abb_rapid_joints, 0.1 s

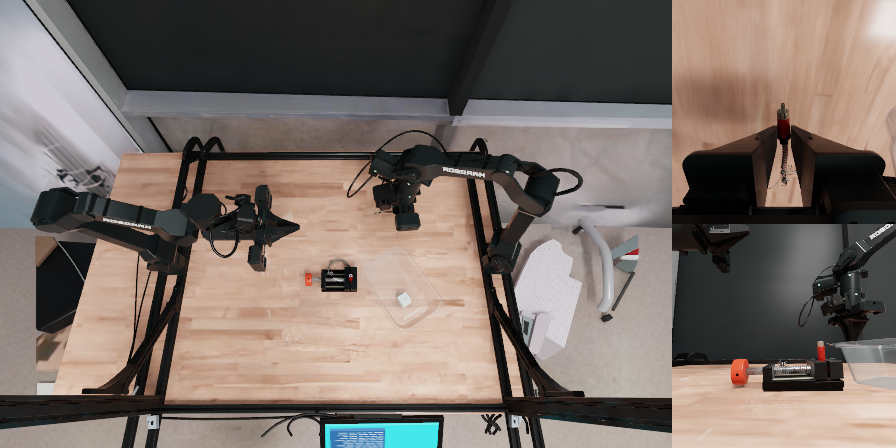R joints -28 99 69 -58 -2 -34, 278 -140 77, 6 0 -100, -10 99 -1, 10. Camera 452 344 1028, 0 -42 -91, -100 -1 0
MoveAbsJ [-27.7,98.6,68.7,-57.6,-2.0,-33.7], vmax, fine, tool0;
g_MoveTo 10.4;

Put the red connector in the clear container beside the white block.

MoveAbsJ [-26.2,97.6,67.9,-57.7,-1.9,-32.2], vmax, fine, tool0;
g_MoveTo 0.0;
